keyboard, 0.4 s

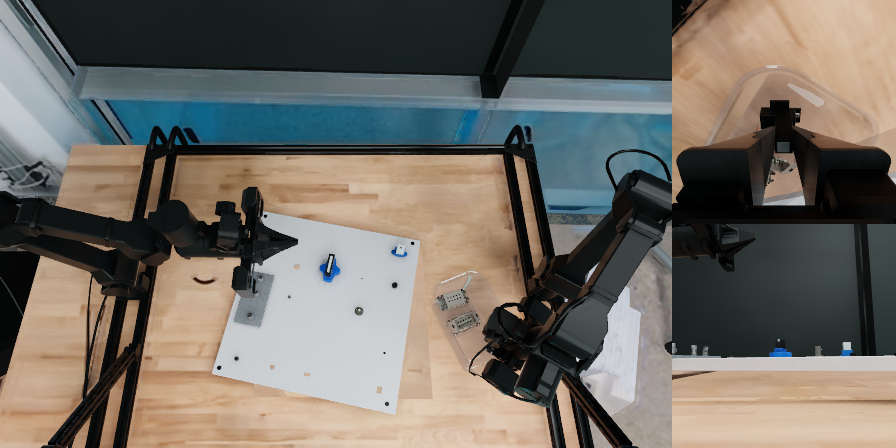R 324 957 173, -23 96 15, -57 0 -82, 13. Camera 1024, 0 91 42, 100 0 0

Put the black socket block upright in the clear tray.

> f13 s1 x13
